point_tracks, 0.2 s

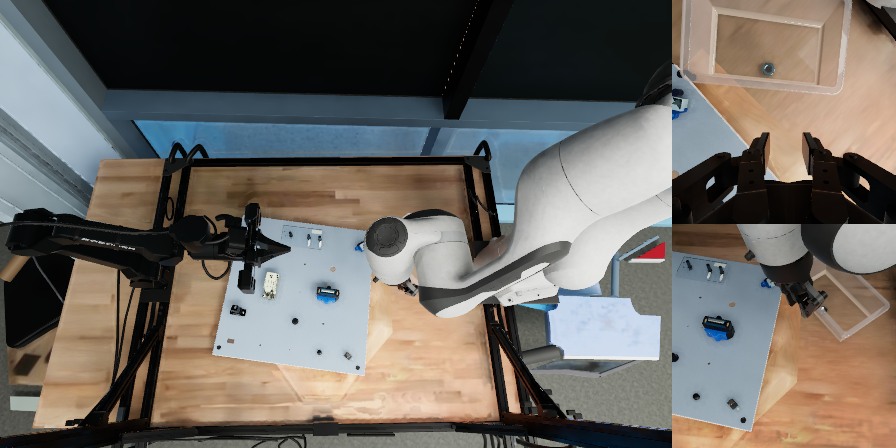R 143 134 955, 18 35 92, 70 61 -37, 30. Camera 1072, 1 -39 -92
0: (393.3, 267.9, 0.844)
1: (388.0, 273.3, 0.964)
2: (404.0, 287.3, 0.946)

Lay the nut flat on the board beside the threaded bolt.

0: (401.9, 254.4, 0.857)
1: (395.8, 262.7, 0.976)
2: (411.6, 276.2, 0.956)
